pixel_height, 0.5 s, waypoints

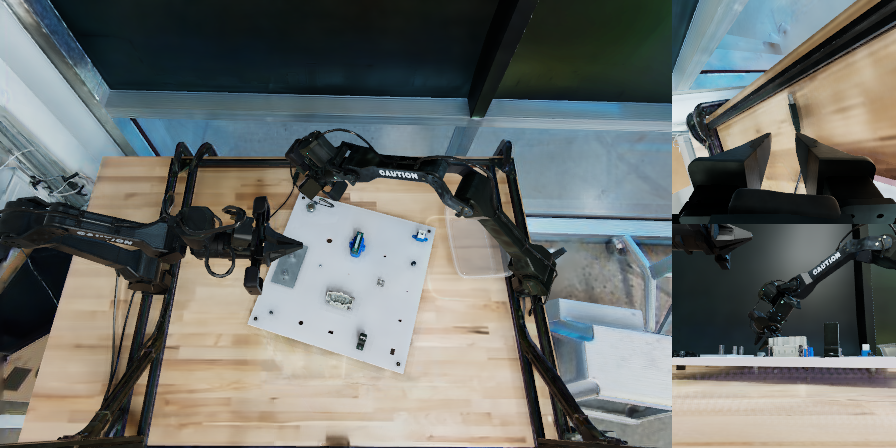R -90 940 609, -55 73 41, 66 68 -33, 23. Camera 1009, -1 90 43, 100 1 0

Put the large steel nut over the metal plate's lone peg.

R309176081476553537506
